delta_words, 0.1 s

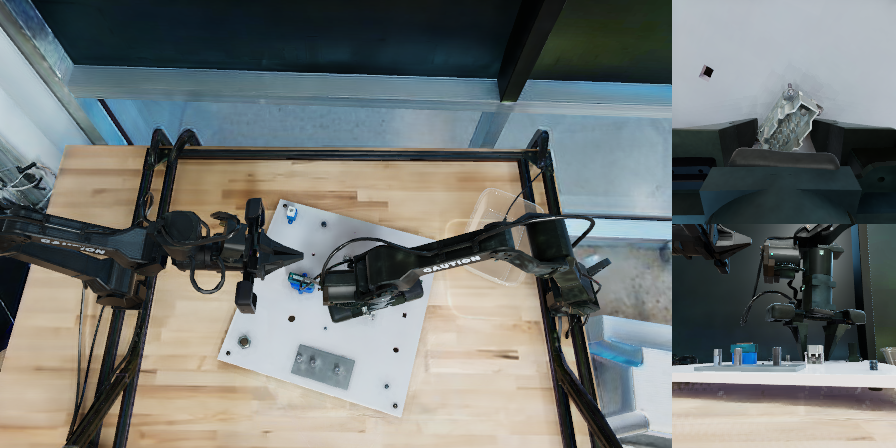R 68 997 286, -4 99 10, -96 -1 -28, 46. Camera 1042, 0 91 42, 100 0 0

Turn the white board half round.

R up 3 away 12 ccw 10 tipleft 1 close 46
